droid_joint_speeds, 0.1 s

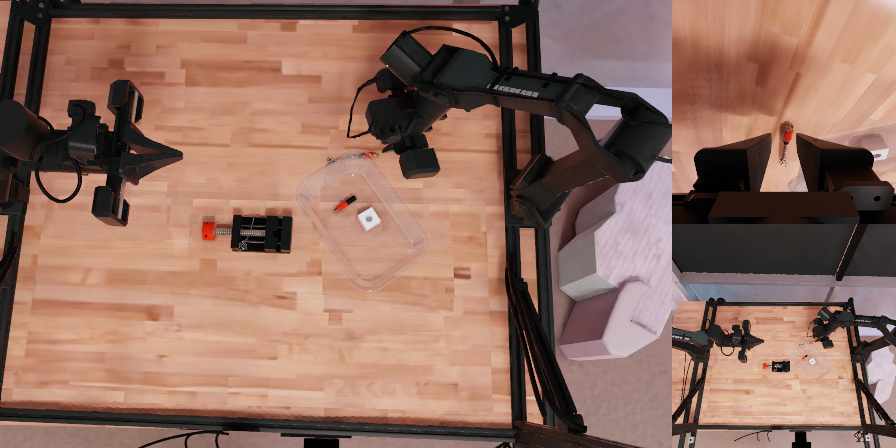R joints -37 81 39 -32 -22 -49, 247 -107 39, 42 14 -89, -27 96 2, 24. Camera 319 288 1104, 1 -23 -97, -100 -3 0

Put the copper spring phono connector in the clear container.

[0.13, 0.19, -0.22, 0.64, -0.09, 0.12, 0.70]
